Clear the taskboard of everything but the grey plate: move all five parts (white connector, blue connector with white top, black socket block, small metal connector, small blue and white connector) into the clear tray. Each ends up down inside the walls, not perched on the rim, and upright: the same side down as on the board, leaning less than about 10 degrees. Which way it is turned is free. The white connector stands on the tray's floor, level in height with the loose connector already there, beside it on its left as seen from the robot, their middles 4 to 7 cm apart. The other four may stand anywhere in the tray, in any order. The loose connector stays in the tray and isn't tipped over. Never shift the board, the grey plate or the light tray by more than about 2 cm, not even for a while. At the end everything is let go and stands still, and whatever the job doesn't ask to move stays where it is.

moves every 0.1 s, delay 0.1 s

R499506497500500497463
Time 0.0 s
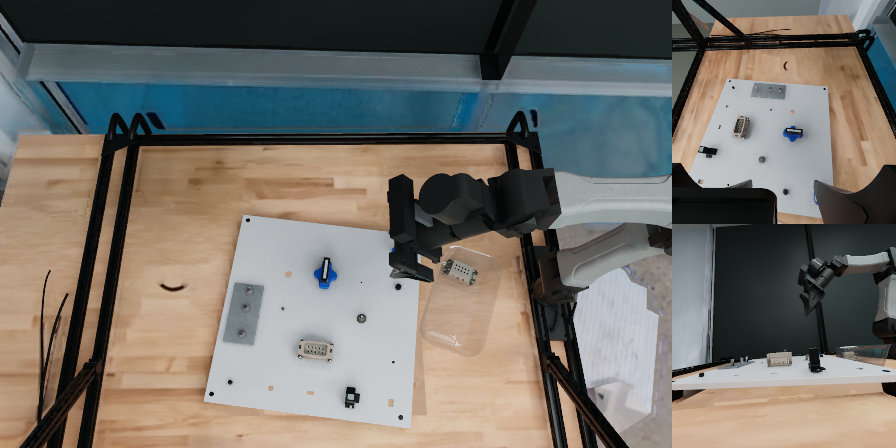C566 R524711330429570501503501600074

R497511495500499494463
R494525489501498488476
R493540483501497481500
R497542485502498480509
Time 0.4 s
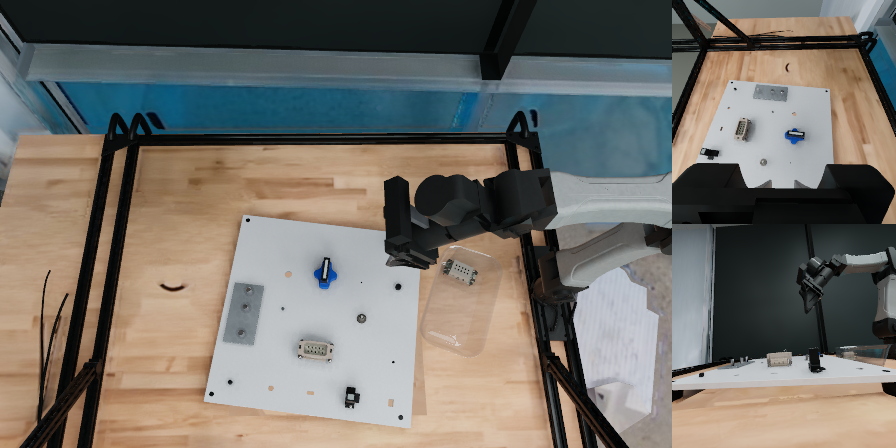C566 R520713327431572499500501600040

R502546487502499477500
R504546488503499475500
R504541489503500478500
R506546488503499476500
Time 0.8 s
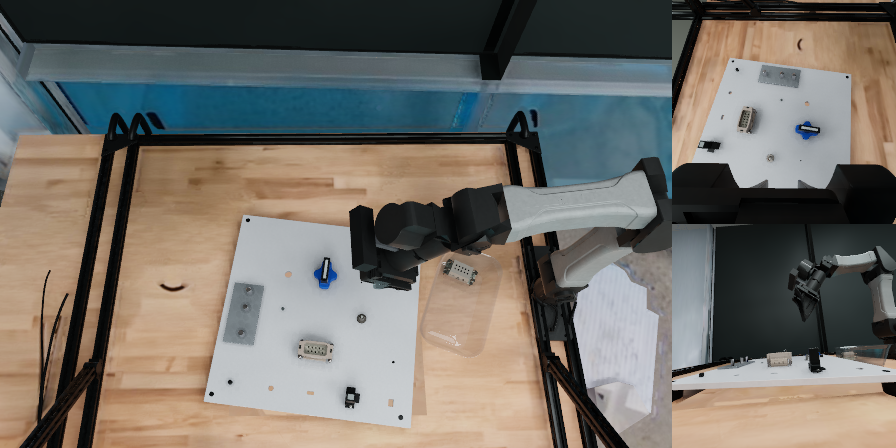C566 R516723322444582496496502600035

R510545489504499475500
R508541490504500476500
R510533493503500481500
R513530495503501482500
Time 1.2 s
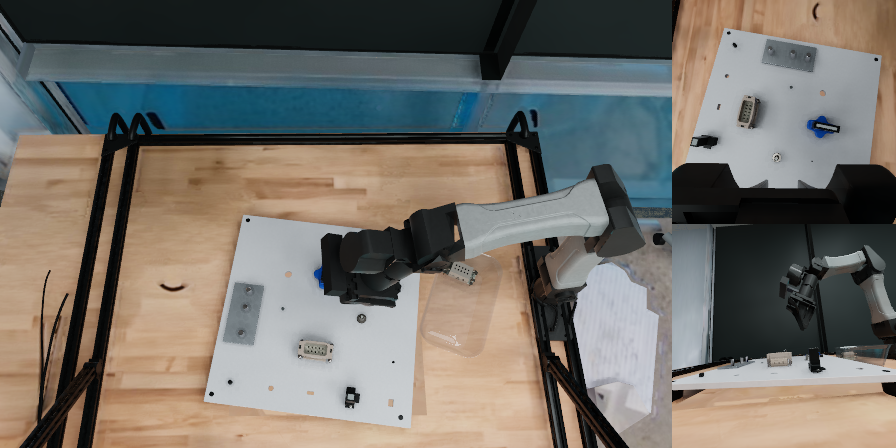C566 R514733317458590496493502600035

R513526497503501483500
R510526496503500484500
R512526496503500485500
R514525496503500485500
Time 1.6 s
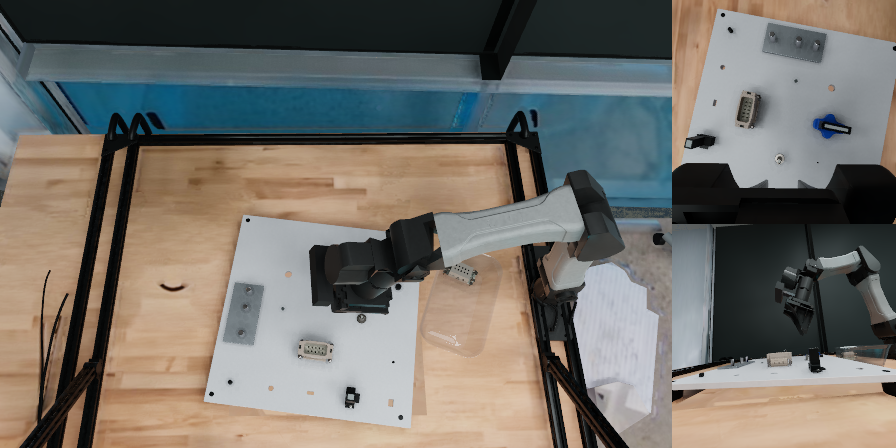C566 R514737316464593496493501600035

R514522497503500486500
R512521497503500486500
R512521497503500486500
R513521497503500487500
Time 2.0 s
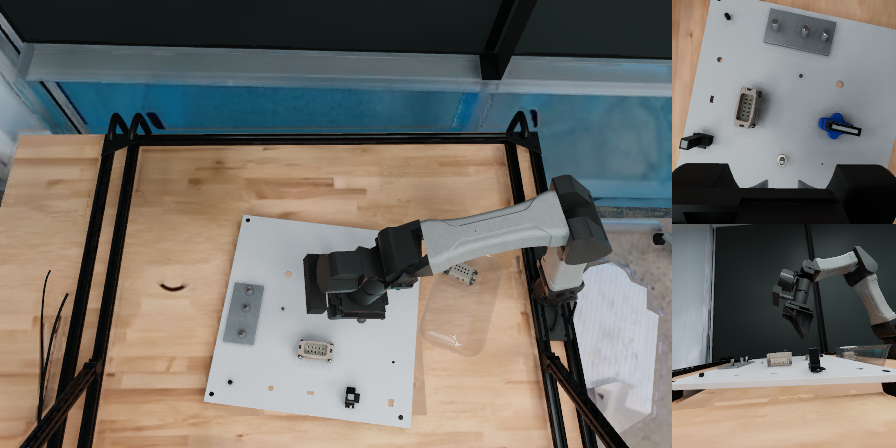C566 R513740315469595496492501600035

R515519499503501488500
R516516500502501489500
R515514501502501490500
R514514501502501491500
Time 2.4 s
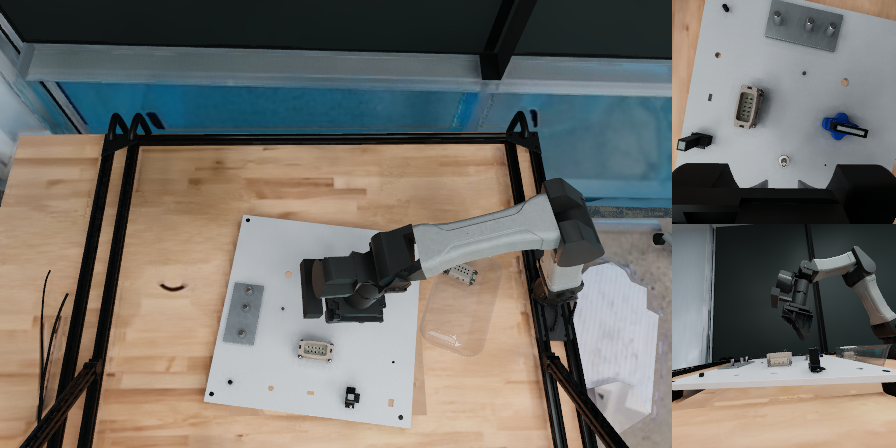C566 R514741314472596496492501600035

R513514501502501491500
R513514501502501491500
R512512501502501492500
R509508501502501494500
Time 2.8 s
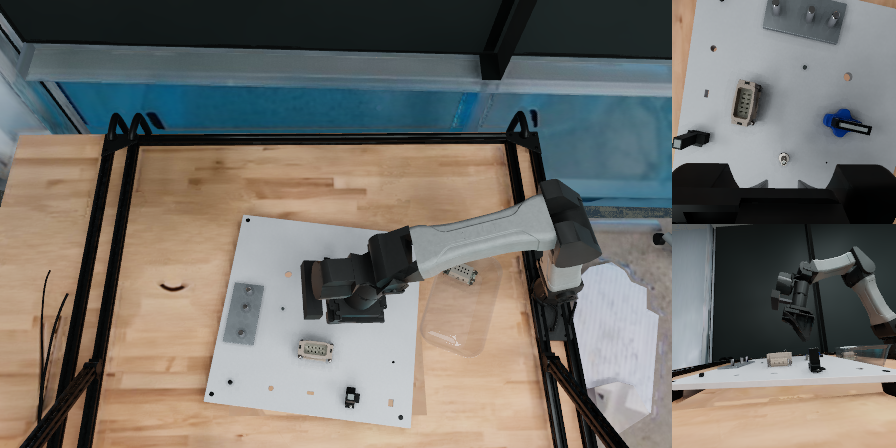C566 R515743314476597497492501600035

R505503500501500497500
hold
hold
R498500501
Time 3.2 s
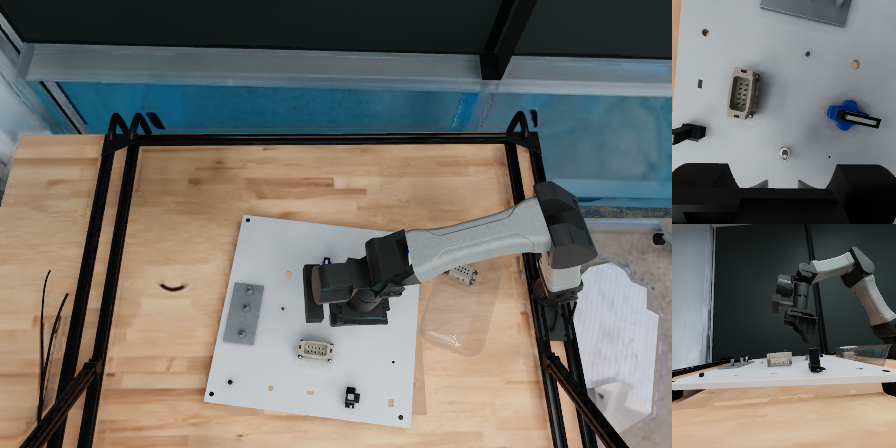C566 R517745314480598498493501600035

R498500501
R498499501
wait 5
R498505500
R497510500
R495518500
R493524501
R492526501
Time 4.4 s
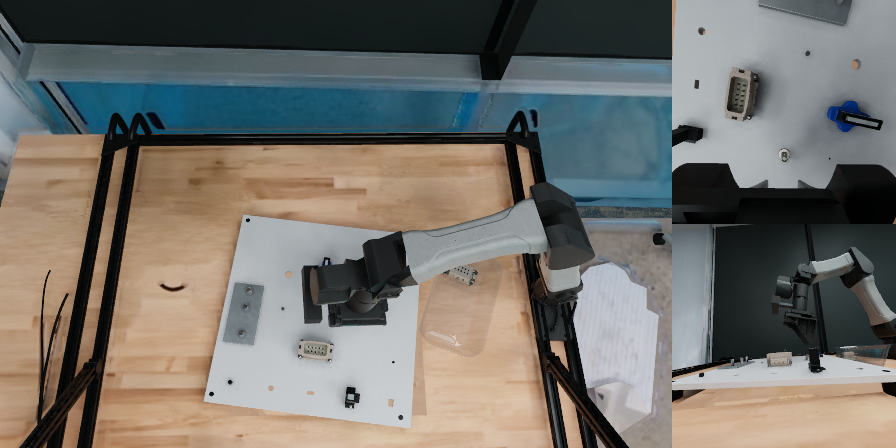C566 R517746314481598498493500600035

R494524501
R495521500
R495517500
R496517500
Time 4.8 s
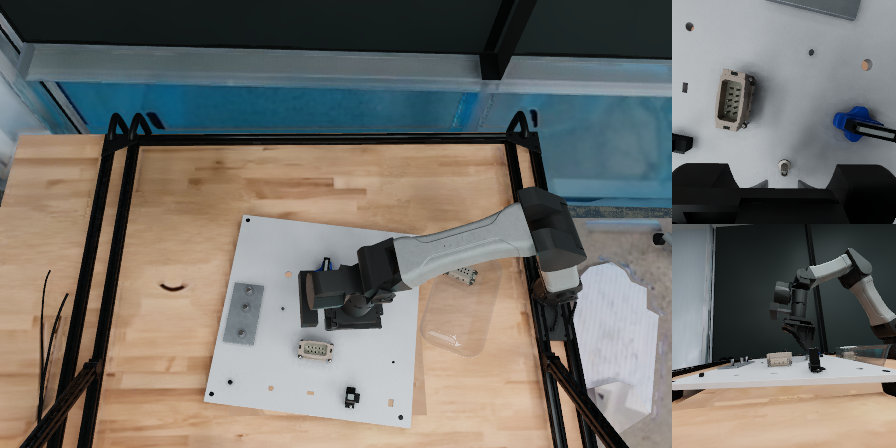C566 R515751314481598498493500600035

R496517500
R497518500
R498515501
R499514501
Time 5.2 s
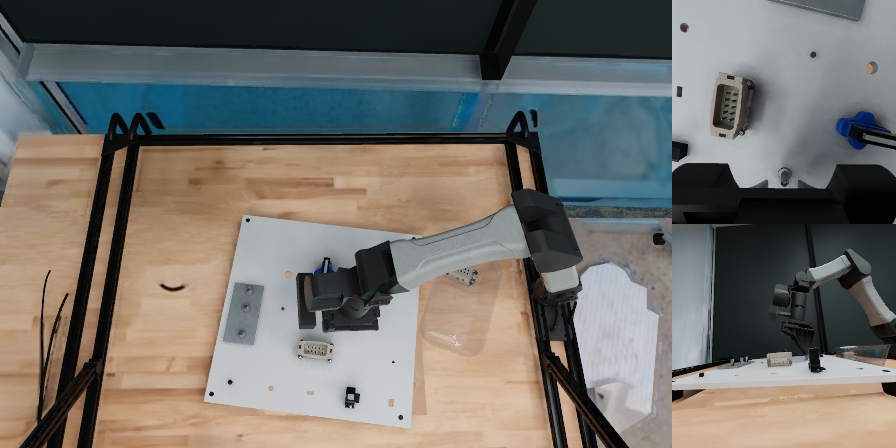C566 R514754314480598498493500600035

R499513501
R500512501
R501511501
R501510501
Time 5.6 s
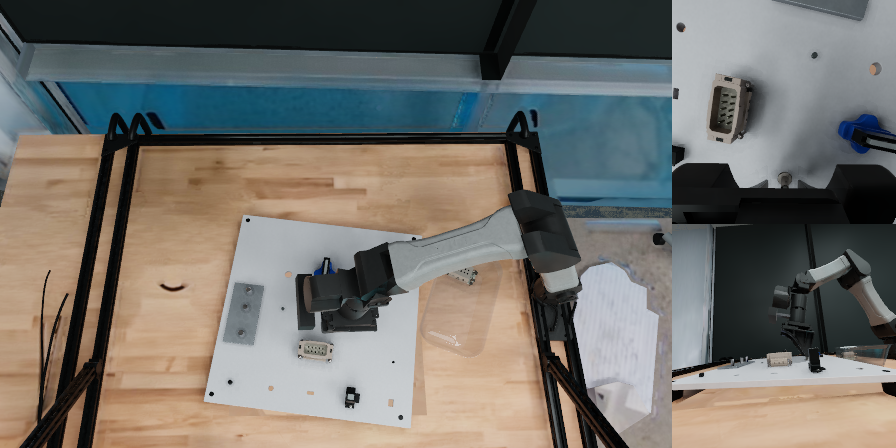C566 R514756314480598498493500600035

R501509501
R501509501
R501507501
R500504501
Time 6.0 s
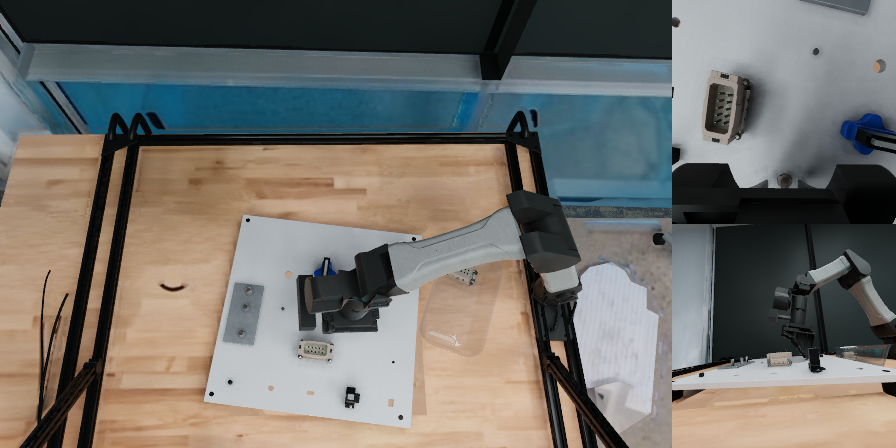C566 R514757314480598498493500600035

R498501500
hold
hold
hold
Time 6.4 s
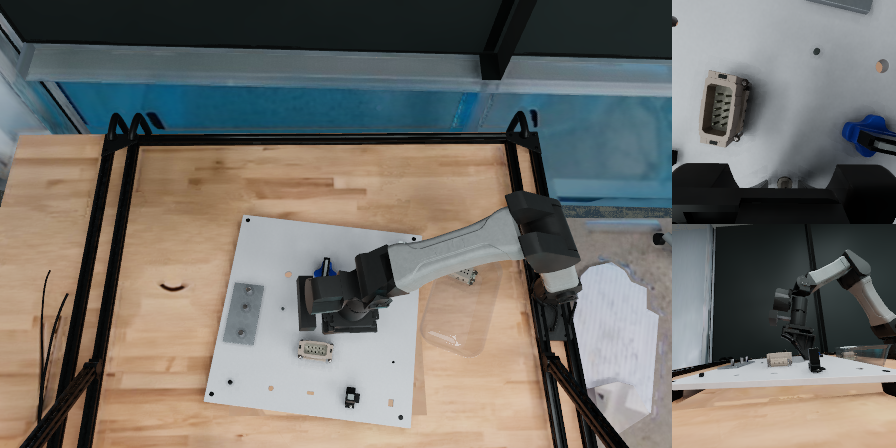C566 R514758314479598498493500600035

hold
R501500501500500500472
R501499500500500500472
R501500501500501500484
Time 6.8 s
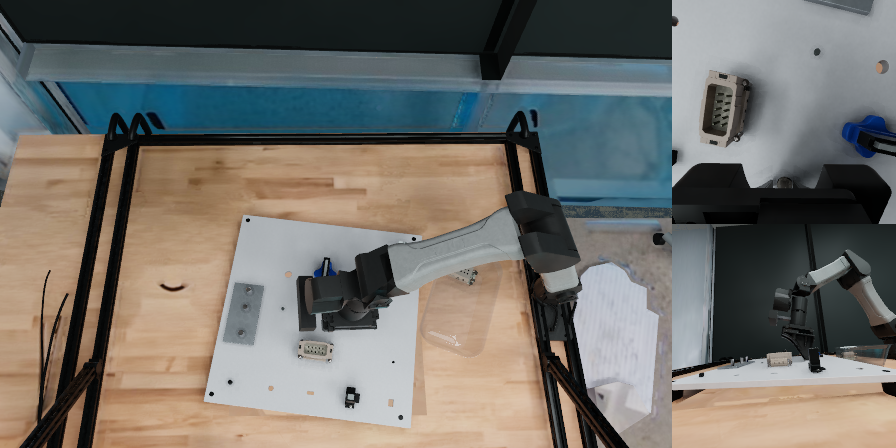C566 R514758314479598498492500600020

R501500501500501500493
R501499500500501500493
R501499500500501500493
R502494500
R503490501
R512476502500502500490
R521462502500504500490
R534456504500506500490
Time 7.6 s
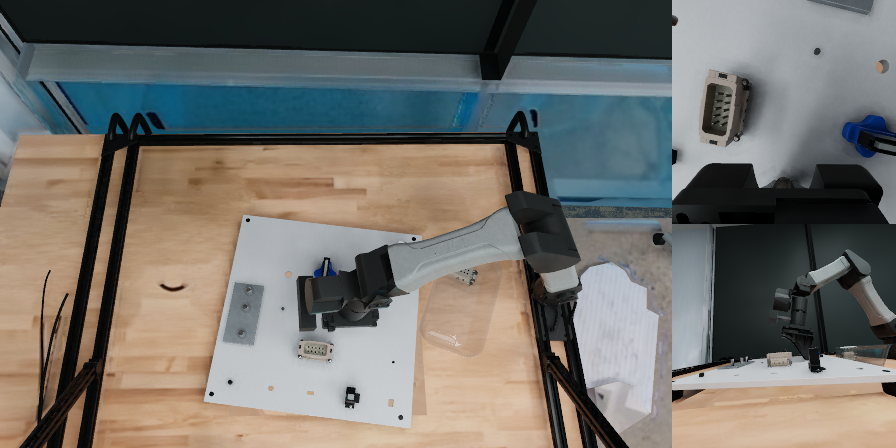C566 R515757314480598498492500600016

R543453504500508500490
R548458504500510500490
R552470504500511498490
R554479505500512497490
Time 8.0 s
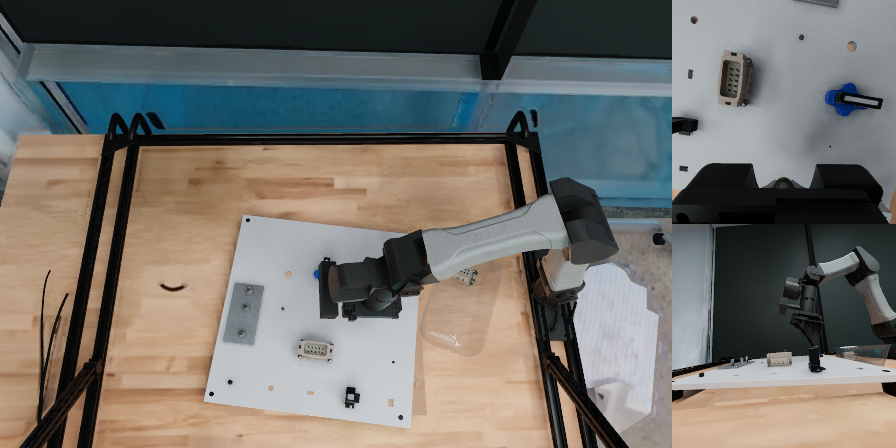C566 R526745315477597499499501600016

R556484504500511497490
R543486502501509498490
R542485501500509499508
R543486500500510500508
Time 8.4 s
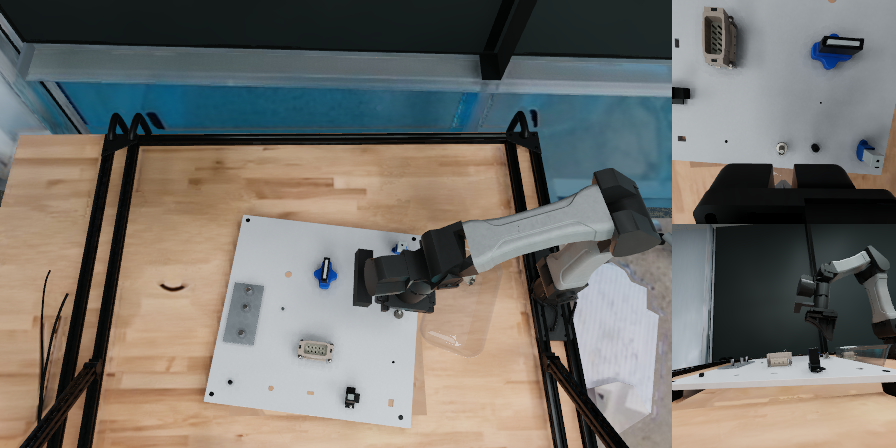C566 R539743317479598501508500600001

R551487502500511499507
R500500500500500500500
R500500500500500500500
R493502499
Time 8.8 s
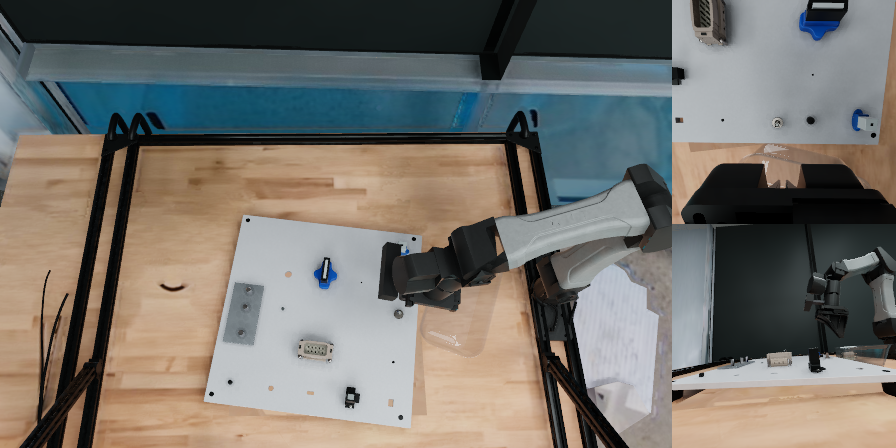C566 R546744317481598503512500599006

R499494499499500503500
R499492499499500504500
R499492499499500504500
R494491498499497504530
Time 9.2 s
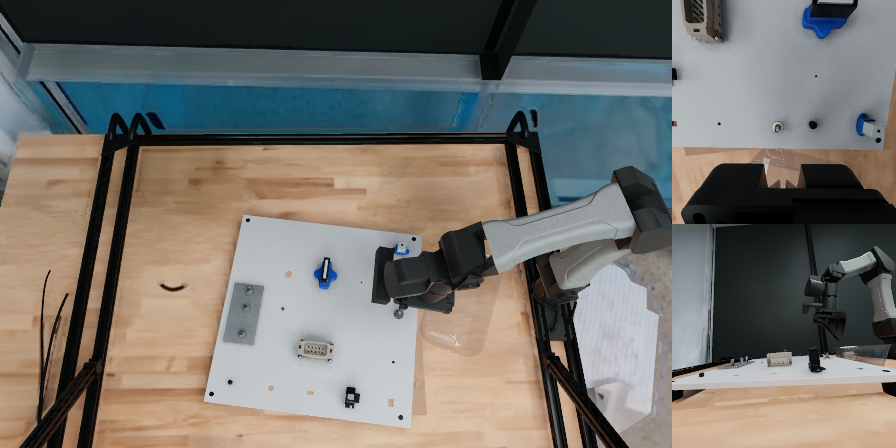C566 R547744317482598503512499599006

R488491498499494504530
R481491497499491504518
R476491497499490505500
R474491496498490505500
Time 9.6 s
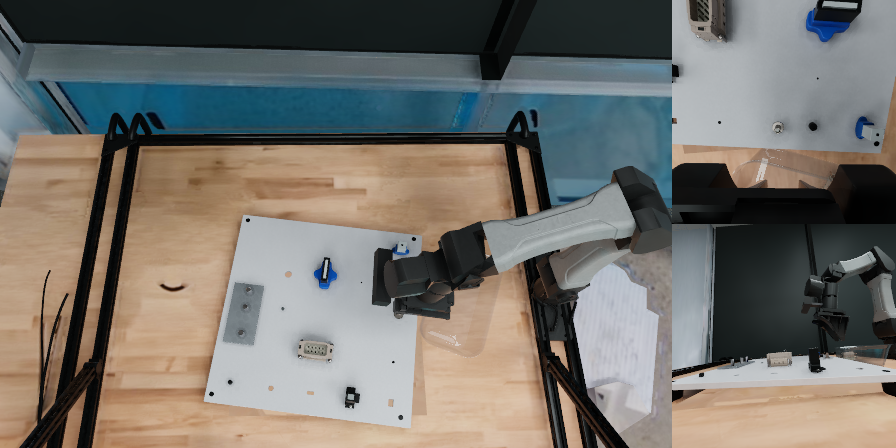C566 R545744317480598502506499600037

R477493496498491504500
R480493496498492503500
R482494495497493502500
R482494494497493502500
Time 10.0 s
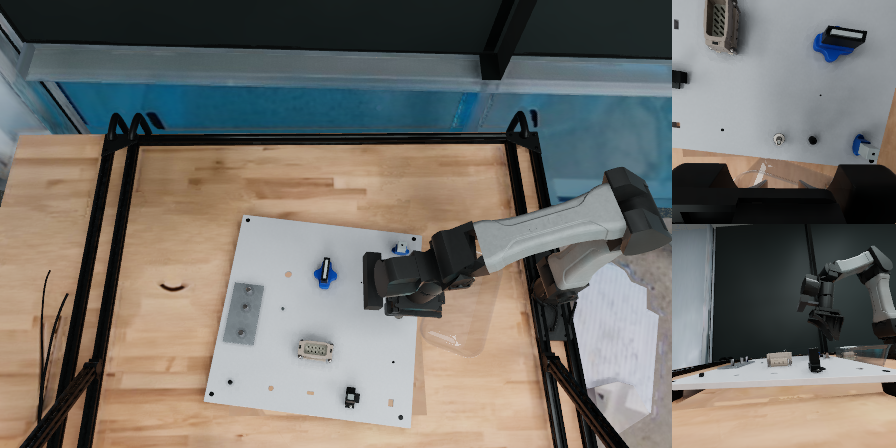C566 R541743318479598502500498600037

R482494494497493502500
R483494494497493503500
R486494494496495503500
R488494494496496502500
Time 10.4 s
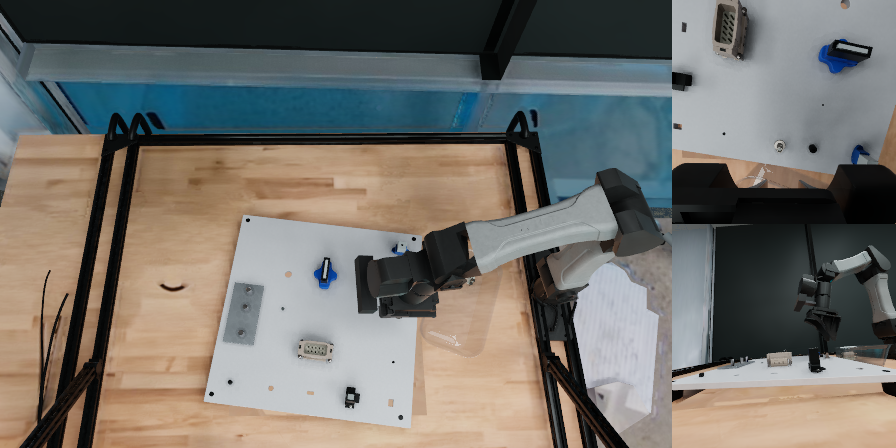C566 R538743318479598501494498600037

R489494494496498502500
R490494494497498502500
R491494494497498502500
R491494495497499502500
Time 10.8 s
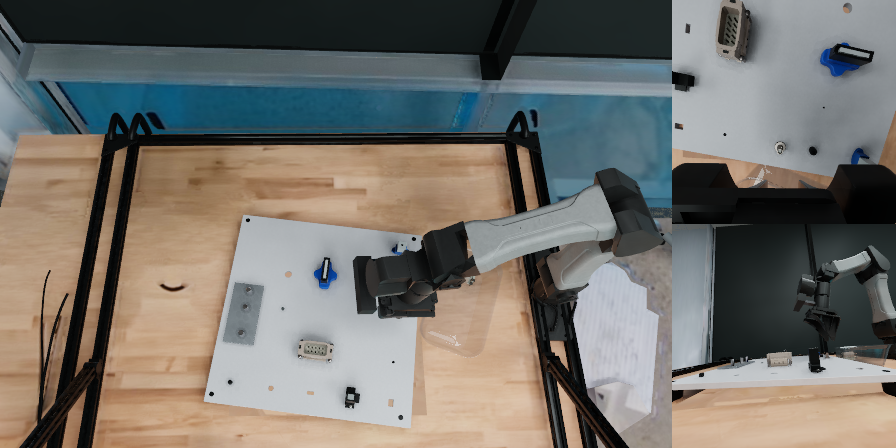C566 R537743318478598500493498600037

R493495495497499501500
R497498497
hold
hold
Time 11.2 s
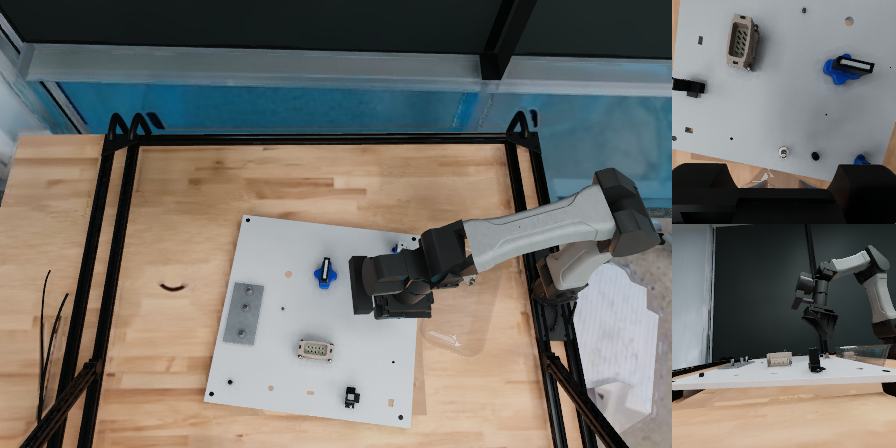C566 R535742316477597498492501600037

hold
hold
R500505501
R499510501
R497520501501500498500
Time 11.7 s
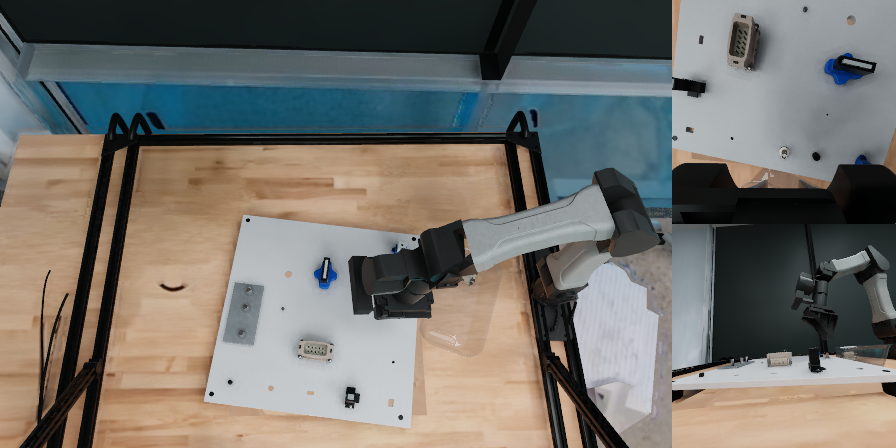C566 R535742316477597497492501600037

R496527500
R498530500
R501523501
R500519501
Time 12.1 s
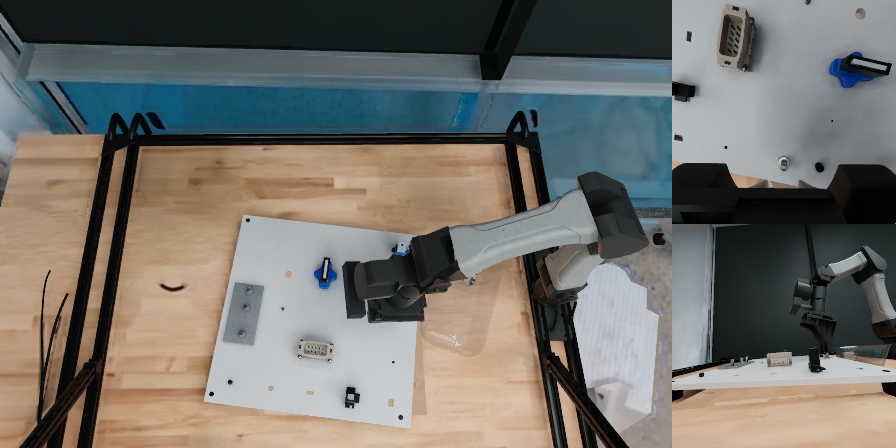C566 R533748316479598498492501600037

R499516501
R500518501
R503519502
R503518502
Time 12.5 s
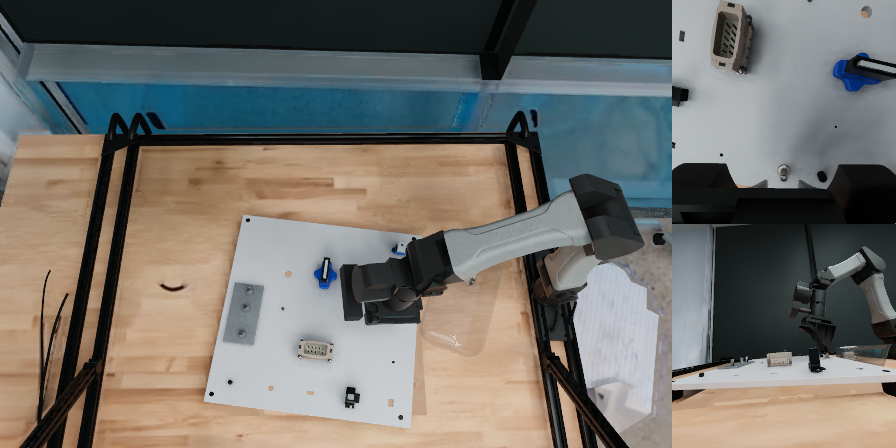C566 R532752316478597497492501600037

R503515502501500498500
R503515501
R503515501
R504513501
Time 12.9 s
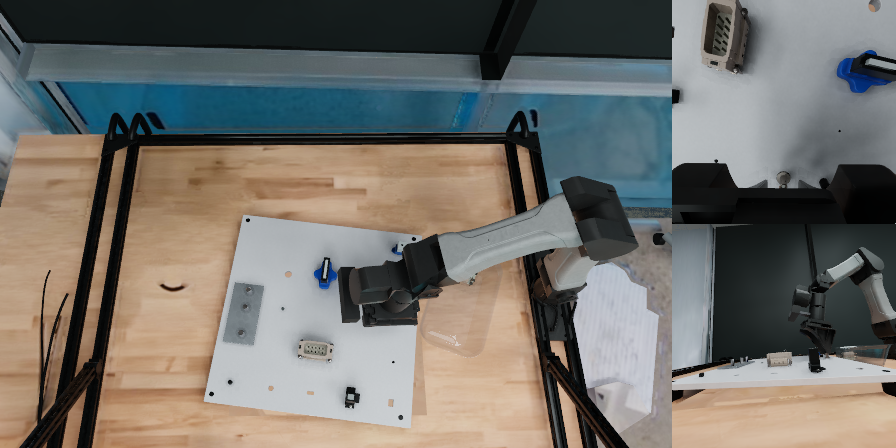C566 R531755316478598497492501600037

R505511502
R507509502
R507508502
R507508502
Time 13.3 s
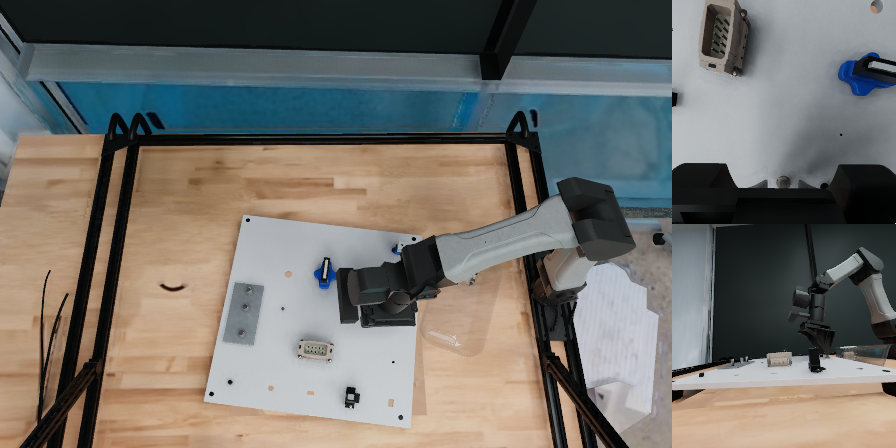C566 R531755316478597497492501600037

R508508502
R506506502
R503503501
hold
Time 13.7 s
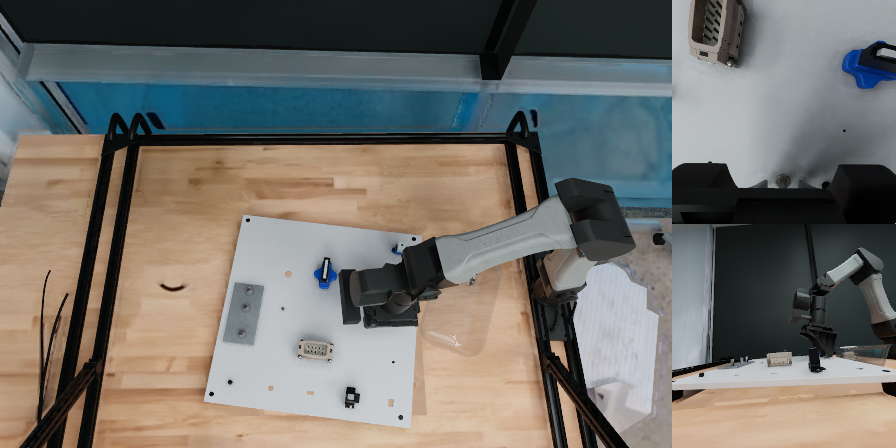C566 R532757316480598498492501600037

hold
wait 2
R501501500500500500471
R501501500500500500471
R501500500500500500484
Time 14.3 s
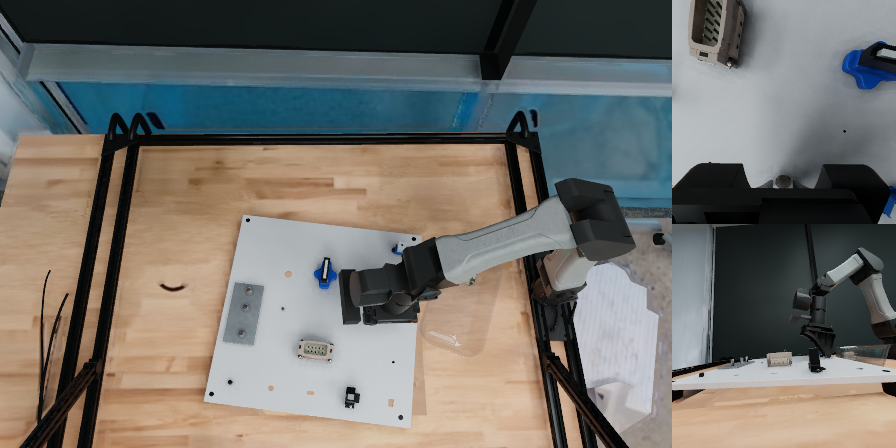C566 R532757316479598498492501600019

R500500500500500500495
R500500500500500500495
R500500500500500500495
R502495500
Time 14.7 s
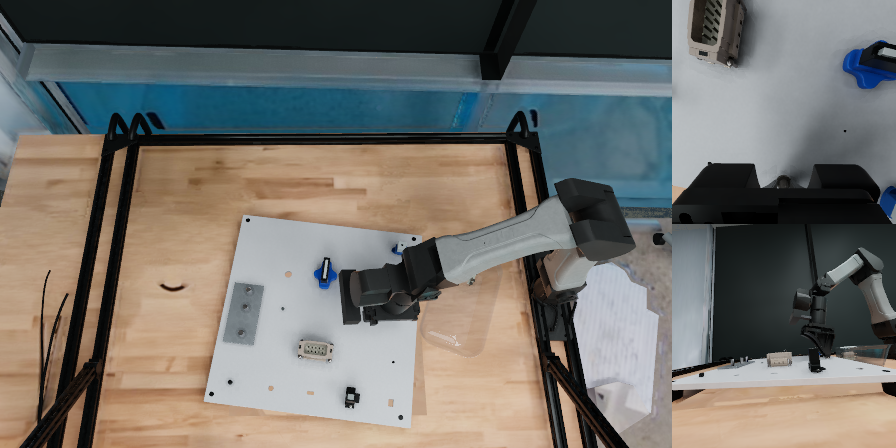C566 R532757316479598498492501600014

R503490500
R512476501500503500490
R521462501500505500490
R539451502500511500490
R553446503500515500490
R560458504500518499490
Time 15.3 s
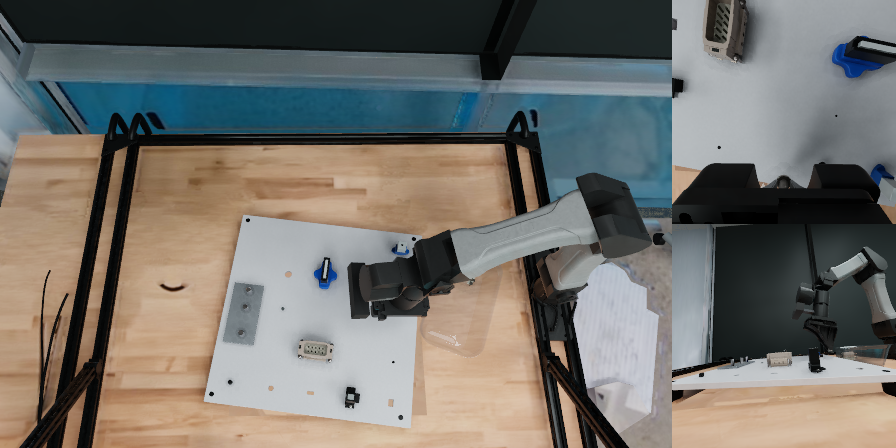C566 R538747316476597497498502600014

R564474505501518496490
R561486505502517493490
R549491505502514493490
R541491504502513495490
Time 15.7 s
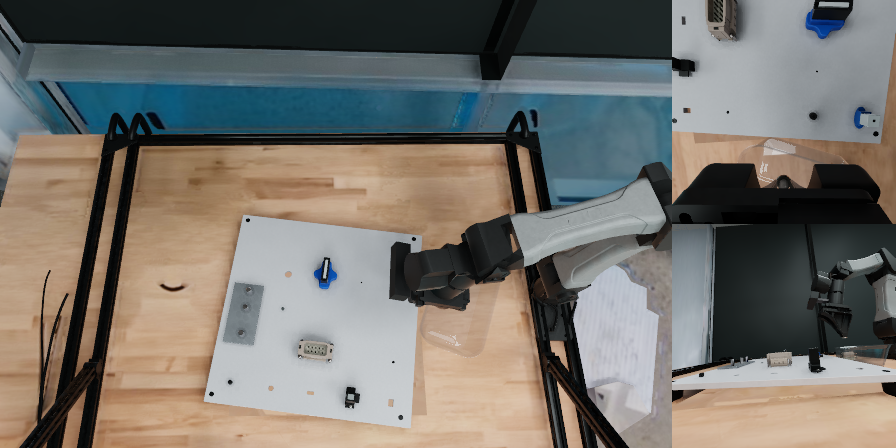C566 R552741317476597499510503599014

R535491504502511497490
R533491504502510498490
R529492504502509498490
R526493504502508498490
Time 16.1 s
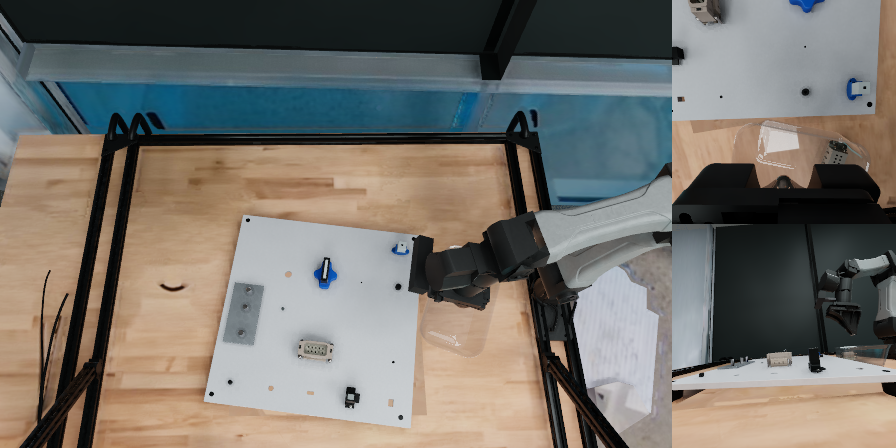C566 R561739317477597501519503598014

R523494504502507497490
R522494504502506497490
R521494504502506498490
R521495503502505498490
